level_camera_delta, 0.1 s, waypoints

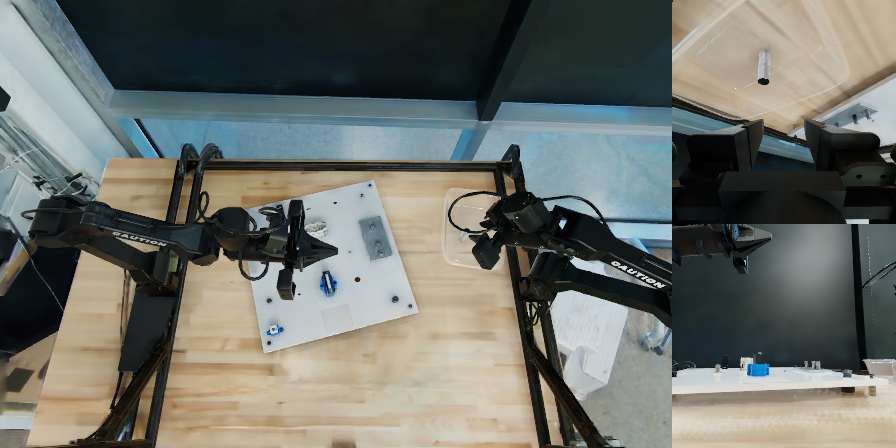R 338 914 409, -47 78 41, -68 -2 -73, 41. Camera 1043, 0 91 43, 100 0 0

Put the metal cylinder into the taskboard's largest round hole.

R515541516497504494499
